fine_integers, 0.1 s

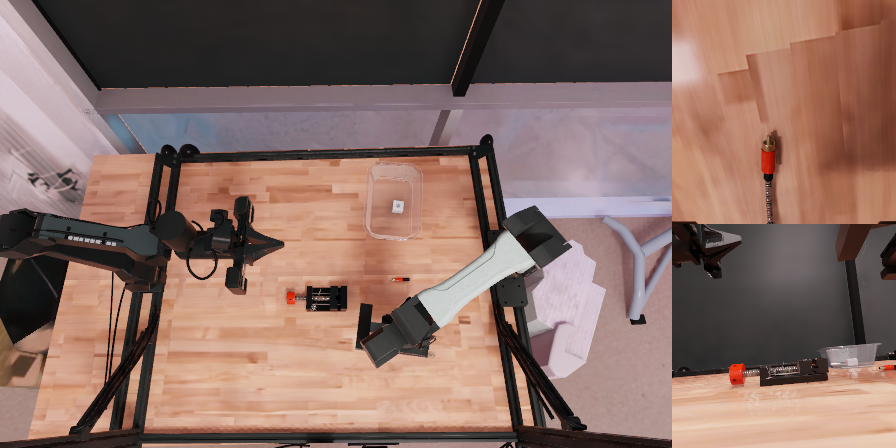R 243 188 80, -6 0 -100, -16 -99 1, 24. Camera 439 315 1065, -1 -39 -92, -100 2 0
24268,18790,7992,31287,-2466,-873,2413

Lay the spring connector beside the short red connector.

23907,19397,8708,31218,-2581,-258,2405
